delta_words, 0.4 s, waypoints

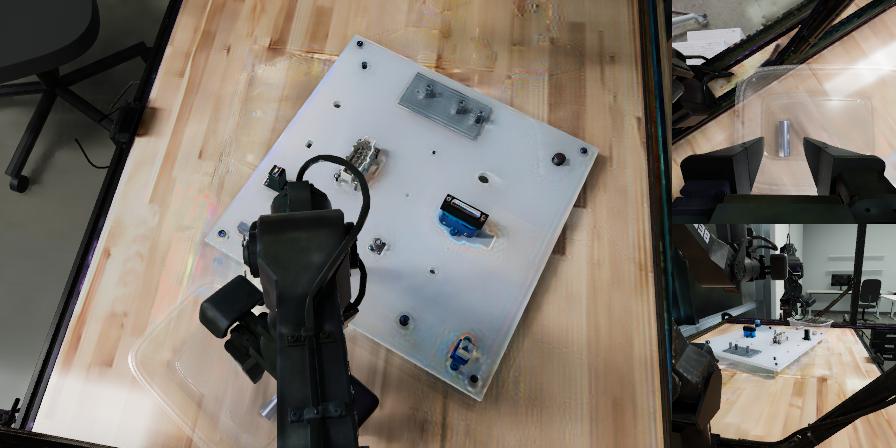R -61 620 79, -24 92 -30, -74 2 67, 39. Camera 708, 1 92 40, 100 -1 0

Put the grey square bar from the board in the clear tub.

R left 33 up 23 away 150 tipaway 12 ccw 8 tipright 10 open 1
